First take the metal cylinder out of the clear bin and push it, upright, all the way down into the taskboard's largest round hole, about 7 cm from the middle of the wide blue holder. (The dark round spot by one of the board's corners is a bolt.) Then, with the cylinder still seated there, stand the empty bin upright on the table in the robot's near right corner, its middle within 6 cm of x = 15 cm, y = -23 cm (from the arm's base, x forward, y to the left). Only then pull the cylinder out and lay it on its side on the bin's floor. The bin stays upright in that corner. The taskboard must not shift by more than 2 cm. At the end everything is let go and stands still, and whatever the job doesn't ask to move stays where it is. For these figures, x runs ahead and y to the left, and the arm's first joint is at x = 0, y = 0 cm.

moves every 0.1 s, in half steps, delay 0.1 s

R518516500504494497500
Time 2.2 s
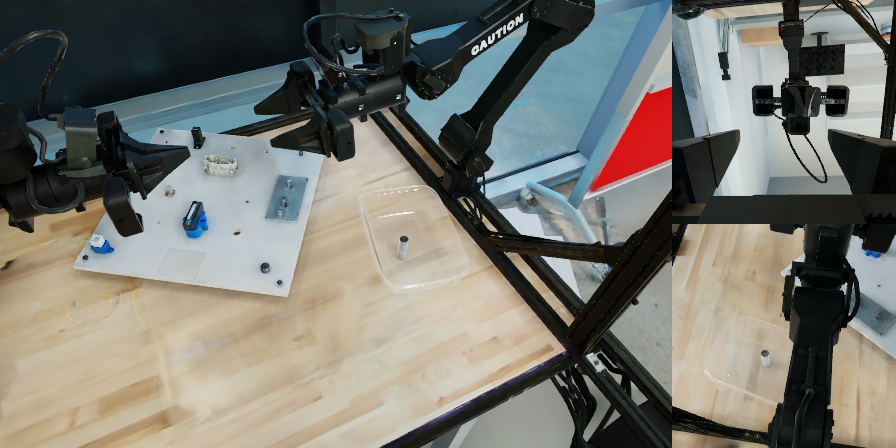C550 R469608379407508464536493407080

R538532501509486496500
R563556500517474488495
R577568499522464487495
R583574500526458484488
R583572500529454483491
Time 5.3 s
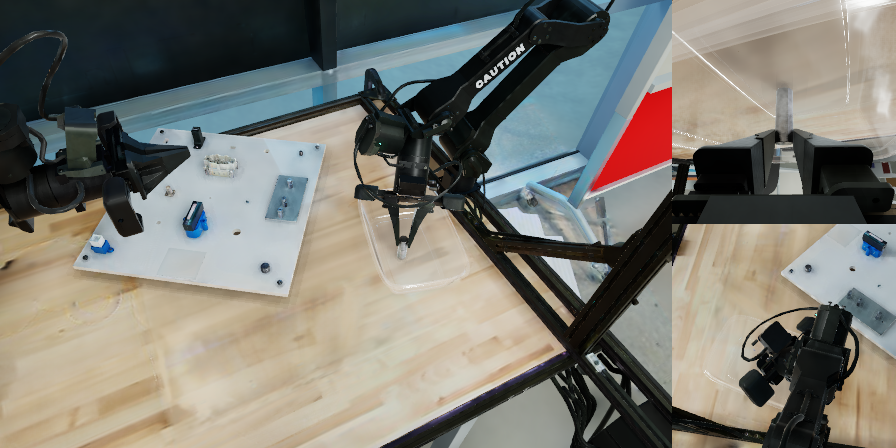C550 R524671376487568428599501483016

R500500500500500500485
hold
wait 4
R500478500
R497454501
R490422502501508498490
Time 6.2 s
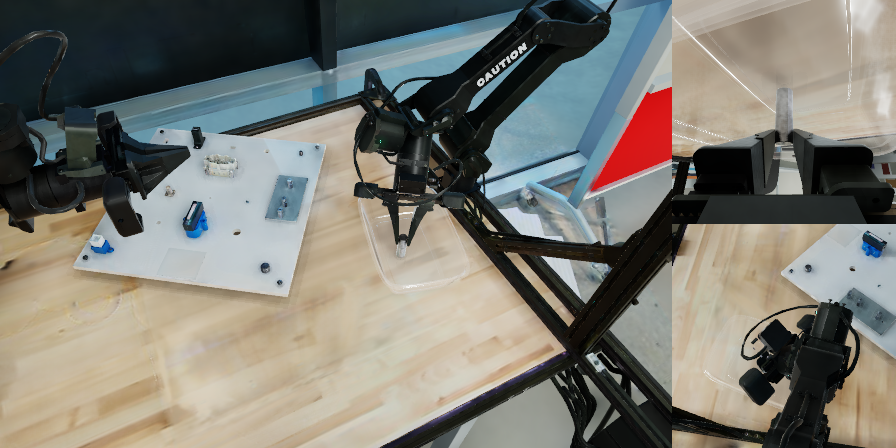C550 R524667376488569428599500483016

R487404503504516497490
R445412506504528497490
R409430512505538494490
R379462517507546495490
R370490517508550493490
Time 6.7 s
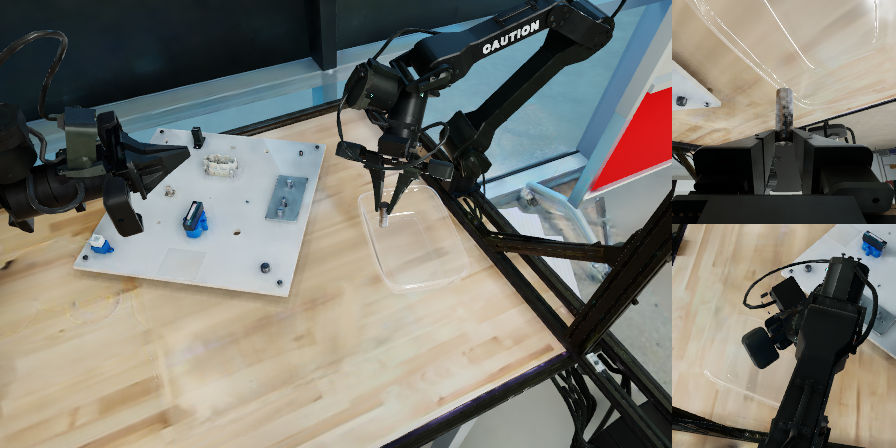C550 R508649378473572437591498459016

R367502518508554493490
R369500519508554493490
R372502518508554493490
R370502517508552493490
R373502516507548495490
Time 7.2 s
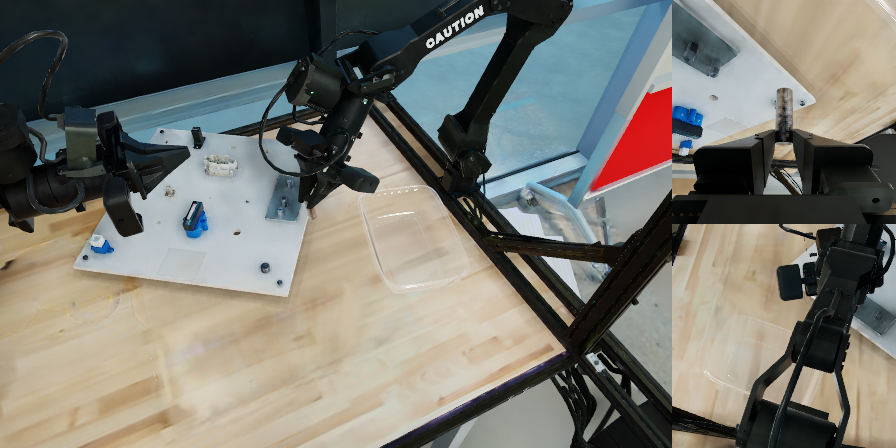C550 R475651383454579460563498422016

R376502518505546494490
R395520516505538494490
R410532513505530496490
R437544509504520497490
R453544505503514499490
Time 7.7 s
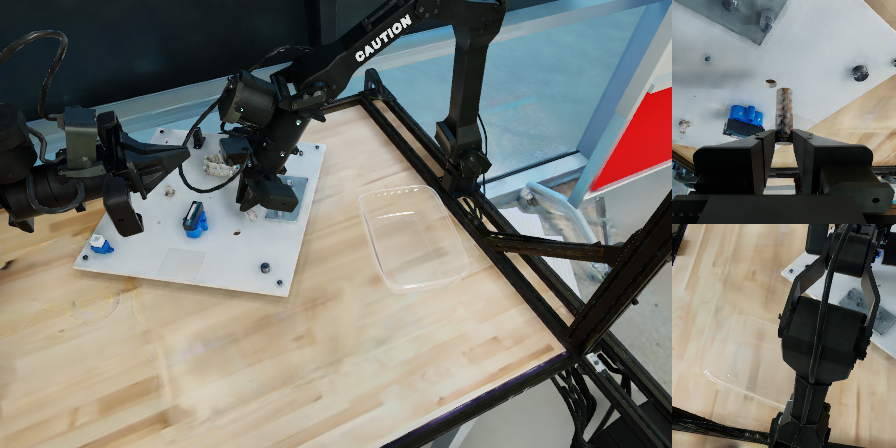C550 R451657386448583479537500407016

R470538502500506500490
R479530503
R489514504
R496504500
hold
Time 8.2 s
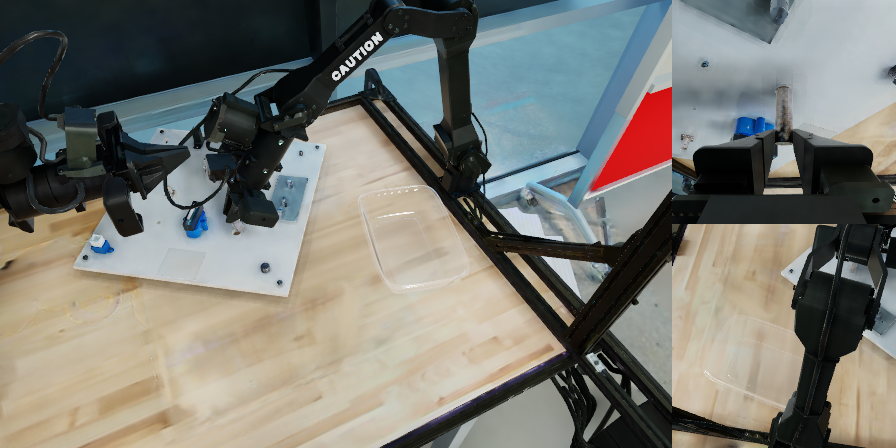C550 R447664387448583481534500406016

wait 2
R500502500
R500508500
R500508500
R498508499
R497508501
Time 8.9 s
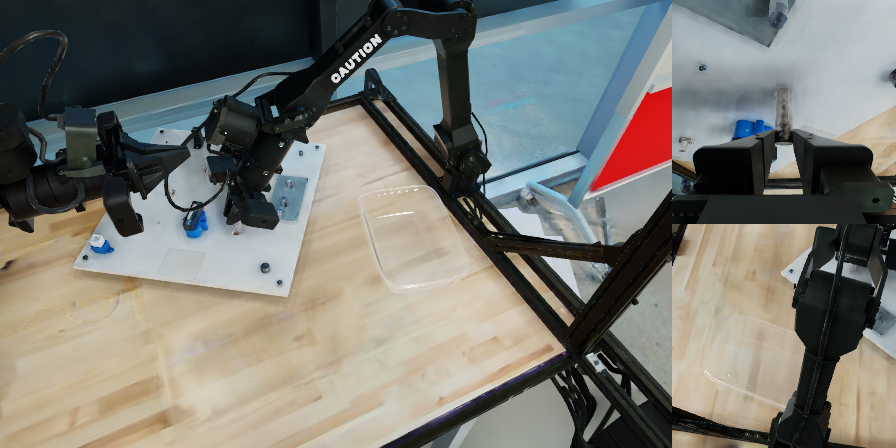C550 R447665387448583481534500406016

R494508499
R493506496
R500504500497500510490
R508502502493500523490
R508504502494500517490
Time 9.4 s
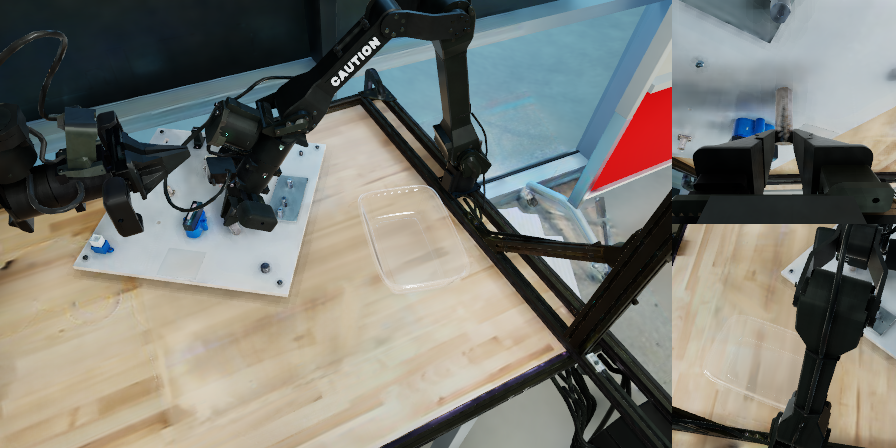C550 R446666387441578479534501406016

R508504502495500515490
R506498501492498521490
R509504505493500519490
R505506503495500509490
R502510501
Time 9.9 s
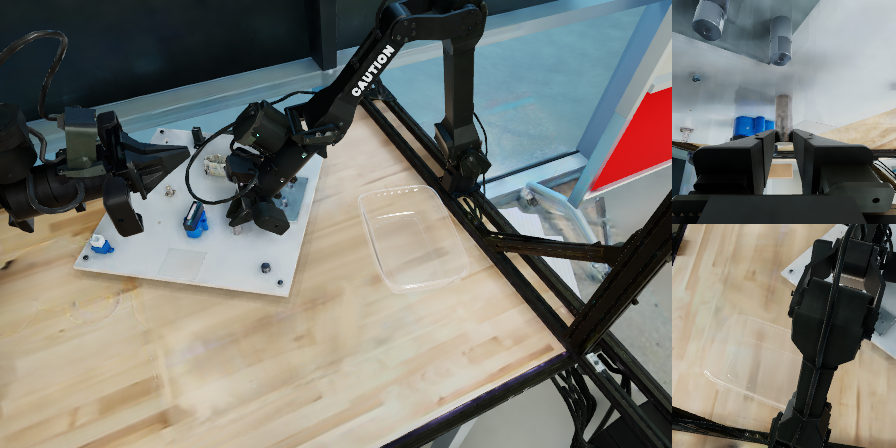C550 R448666387431568475534500406016

R501510498
R500512500
R502512501
R502512501
R500512500
